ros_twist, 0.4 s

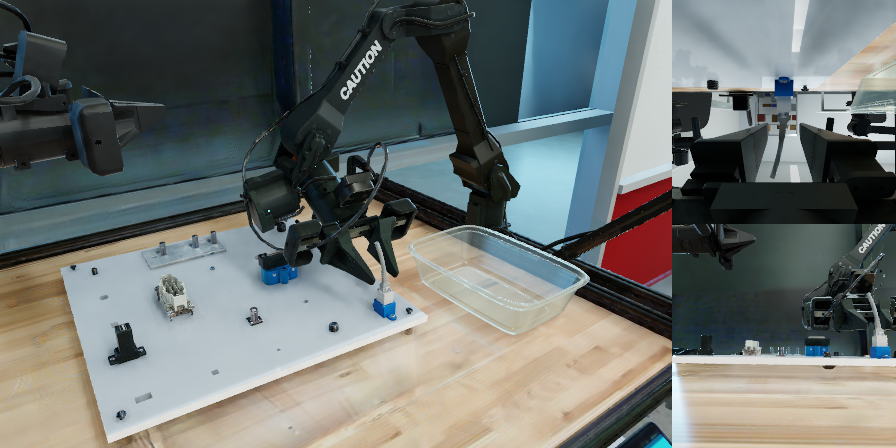R 323 106 81, 5 91 -42, -100 5 0, 32. Camera 699 557 402, -52 -76 -40, -83 56 0

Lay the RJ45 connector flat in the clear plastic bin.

twist: {linear: {x: 0.001, y: 0.020, z: -0.009}, angular: {x: 0.00, y: 0.00, z: 0.00}}
gripper: {position: 0.032}
